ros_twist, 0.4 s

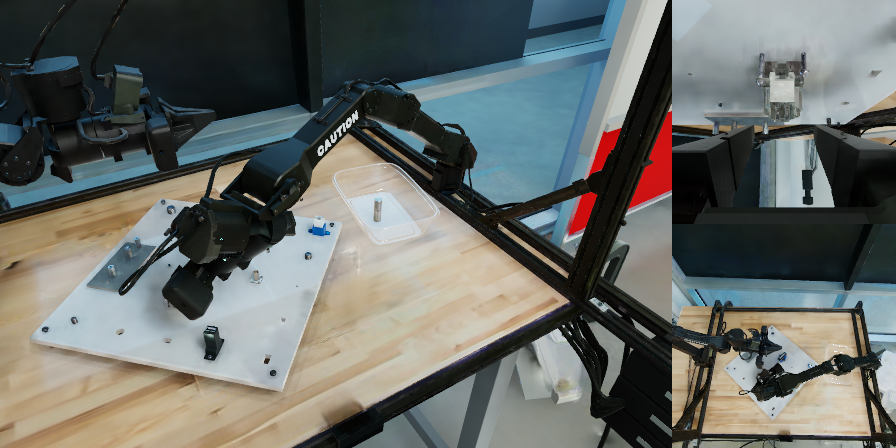R 590 86 80, 57 -50 -65, 67 75 1, 48. Camera 656 680 588, -39 -70 -59, -87 49 0

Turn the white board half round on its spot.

twist: {linear: {x: 0.007, y: -0.007, z: -0.053}, angular: {x: 0.00, y: 0.00, z: 0.00}}
gripper: {position: 0.049}
